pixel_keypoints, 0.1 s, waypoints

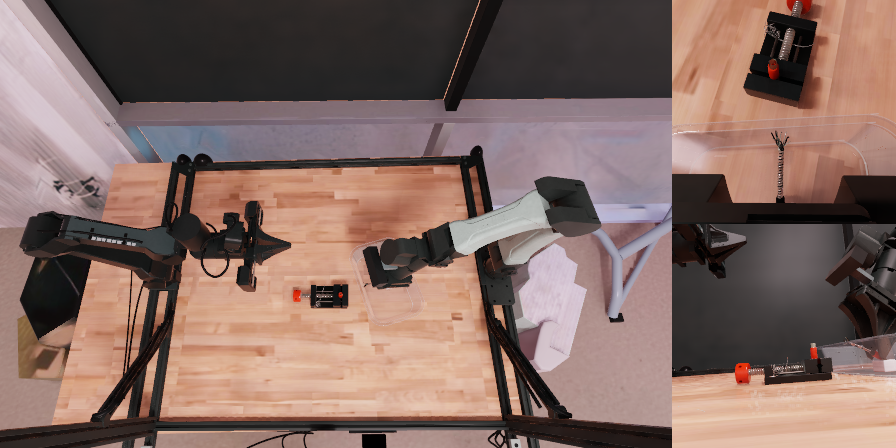R 137 150 1056, -53 45 72, -23 -89 39, 28. Camera 1062, 1 -41 -91

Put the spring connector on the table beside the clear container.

R581559500554599498547570501
